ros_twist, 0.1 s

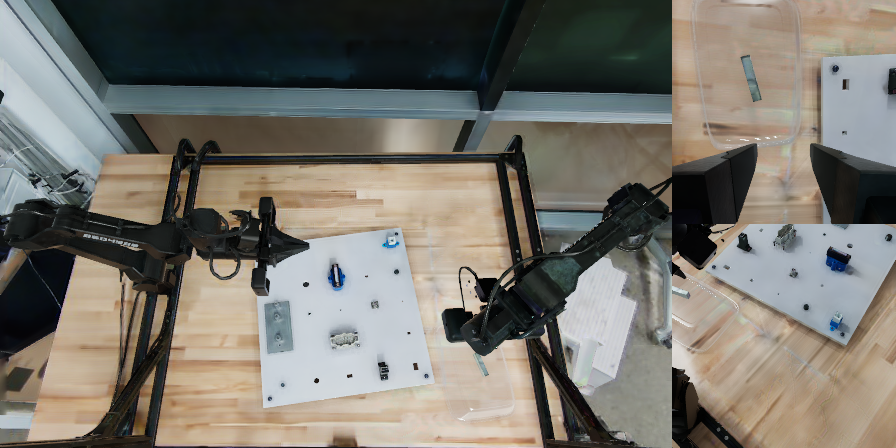R 196 148 164, 13 10 -99, 99 9 14, 39. Camera 465 308 1047, 2 -41 -91, -100 -1 -2

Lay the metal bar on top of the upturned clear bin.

finished: true
